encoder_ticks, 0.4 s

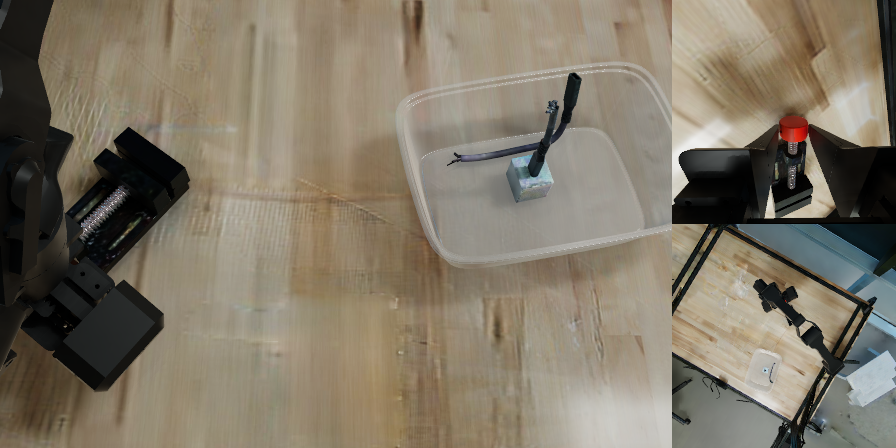R joints -17 135 111 -72 18 21, 392 -174 31, -20 -27 -94, -56 -76 33, 32. Camera 615 33 552, -46 1 -89, 0 100 2
1857,3583,3306,1225,2253,2285,32

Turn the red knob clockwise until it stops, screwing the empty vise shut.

1866,3599,3322,1206,2284,2304,47
